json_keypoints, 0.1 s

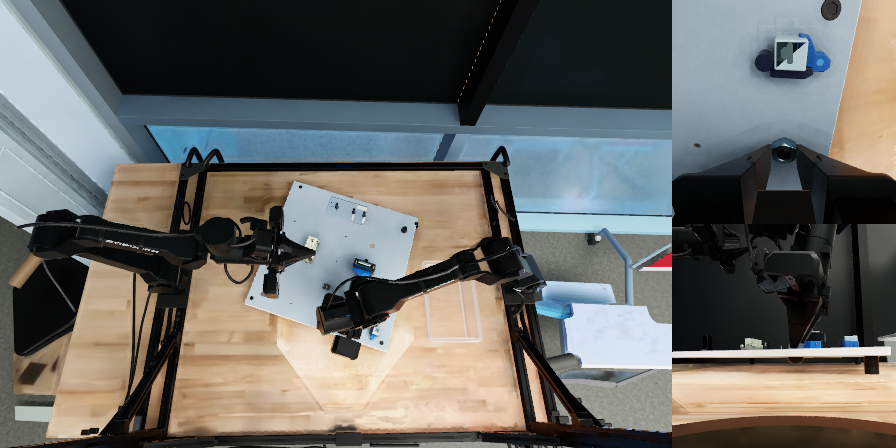R 449 108 45, 19 -5 -98, 29 96 0, 19. Camera 494 298 1048, -1 -41 -91, -100 0 2
{"arm": {"points": [426.2, 114.8, 162.3, 443.6, 89.9, 44.6, 454.9, 126.8, 44.8]}}

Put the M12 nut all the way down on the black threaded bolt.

{"arm": {"points": [428.0, 118.5, 158.9, 444.7, 100.7, 41.0, 453.8, 118.6, 41.3]}}
